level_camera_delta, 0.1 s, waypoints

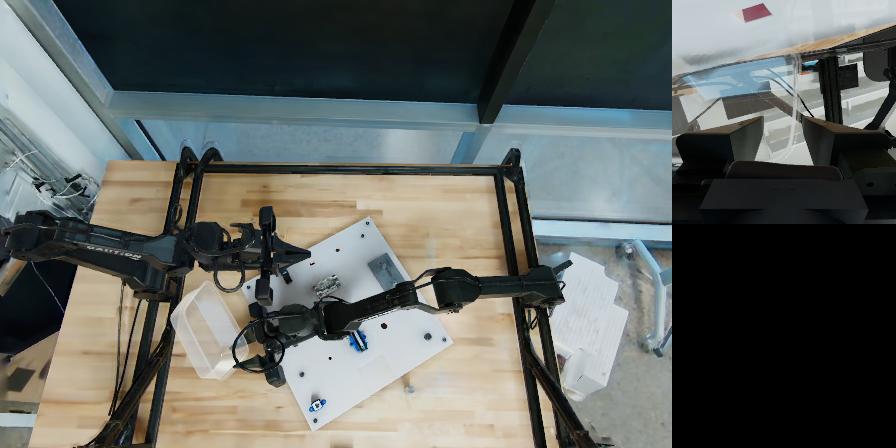R -226 980 120, -92 17 -36, 33 -18 -93, 38. Camera 1062, 0 91 41, 100 0 0

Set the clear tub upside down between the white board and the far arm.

R510510510511514495519
